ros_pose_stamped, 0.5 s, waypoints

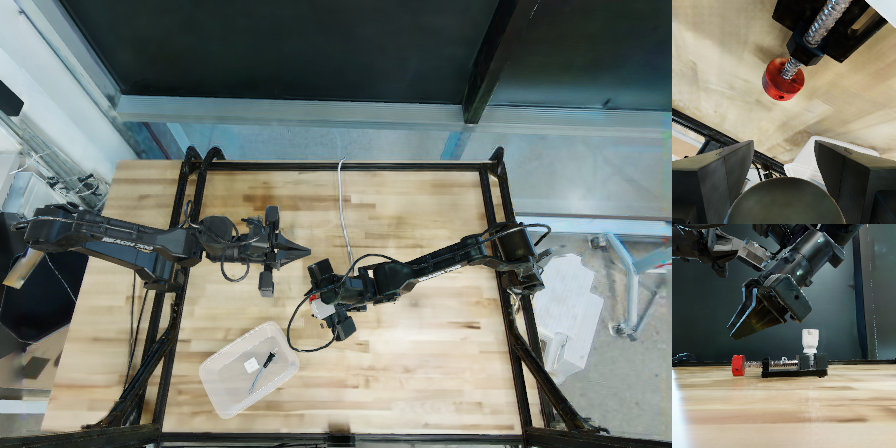R 534 74 76, 70 1 -71, -37 85 -36, 48. Camera 473 294 1029, 0 -42 -91, -100 -1 0
pose: {position: {x: 0.5343, y: 0.0740, z: 0.0762}, orientation: {x: -0.251, y: 0.891, z: -0.099, w: 0.365}}
gripper: {position: 0.0484}

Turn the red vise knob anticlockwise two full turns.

pose: {position: {x: 0.5316, y: 0.0509, z: 0.0504}, orientation: {x: -0.242, y: 0.895, z: -0.101, w: 0.361}}
gripper: {position: 0.0497}
